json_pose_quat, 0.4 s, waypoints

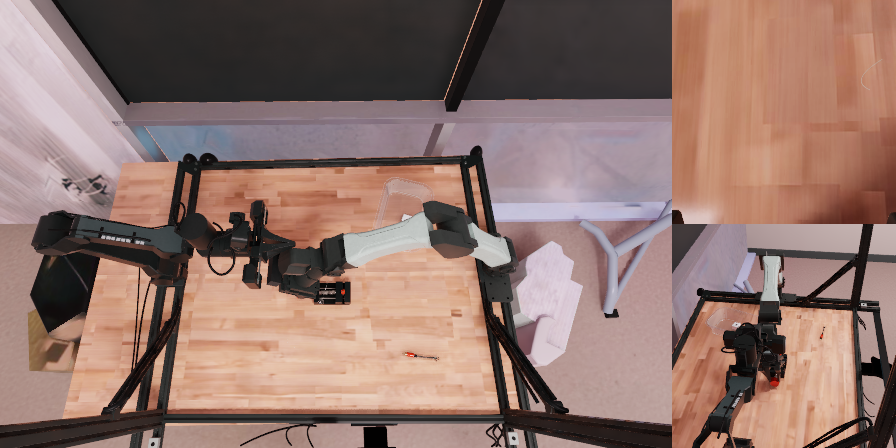R 535 65 28, 53 12 -84, 0 -99 -14, 29. Camera 452 314 1067, -1 -39 -92, -100 1 0
{"arm": {"position": [0.535, 0.065, 0.028], "rotation": [0.069, -0.959, 0.022, -0.274], "gripper": 0.029}}

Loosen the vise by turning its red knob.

{"arm": {"position": [0.533, 0.070, 0.029], "rotation": [0.257, -0.928, 0.063, -0.260], "gripper": 0.017}}
